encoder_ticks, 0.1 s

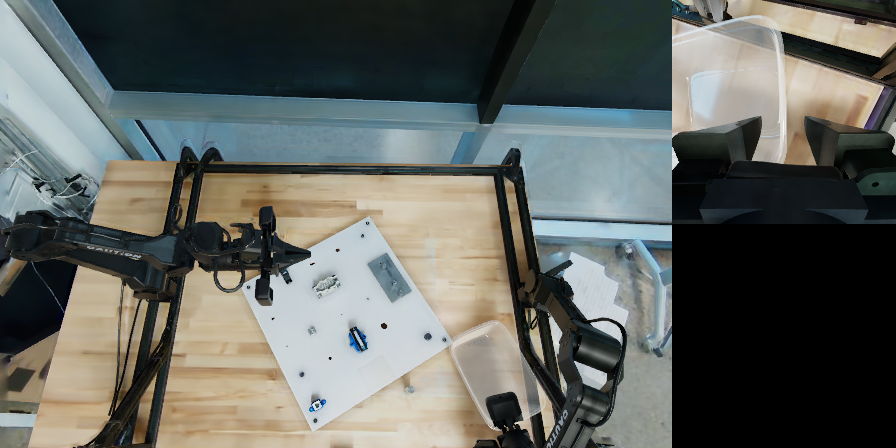R joints 68 128 95 -85 -2 51, 108 286 51, -20 -43 -88, -32 88 -35, 42. Camera 477 272 1062, 1 -41 -91, -100 0 0
2821,3507,3124,1084,2025,2625,42

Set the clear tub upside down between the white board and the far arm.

2810,3530,3119,1087,2002,2617,0
